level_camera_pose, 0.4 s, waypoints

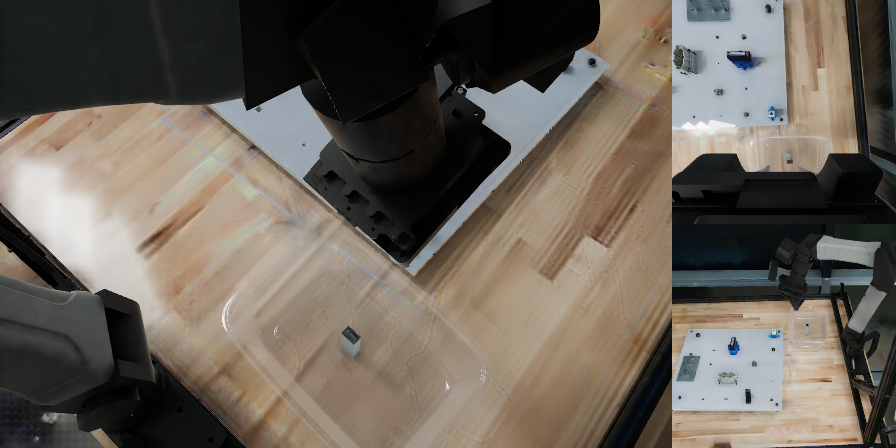R 29 365 177, 25 94 22, 70 -2 -71, 41. Camera 535, 0 89 45, 100 0 0
R507591294525594522570498429041

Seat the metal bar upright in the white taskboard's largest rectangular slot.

R503610283500600501571500430042
